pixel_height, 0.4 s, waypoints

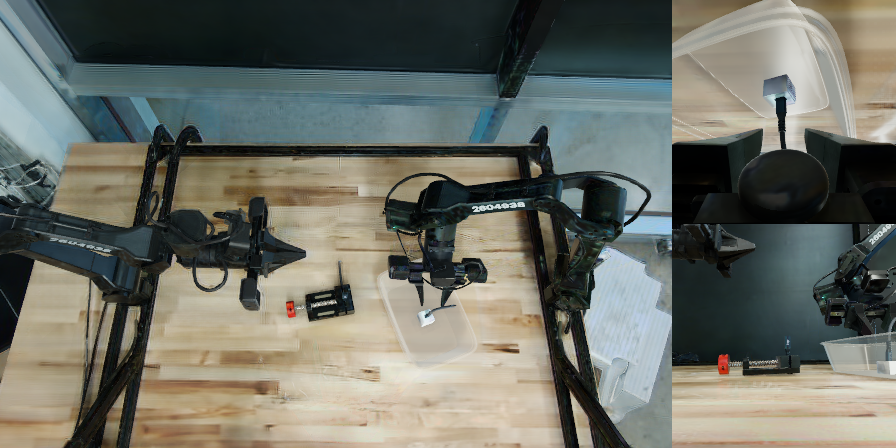R 186 956 267, -3 74 -67, 100 0 -4, 37. Camera 1029, -1 91 42, 100 1 0

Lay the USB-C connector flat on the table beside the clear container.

R431311054500501500499
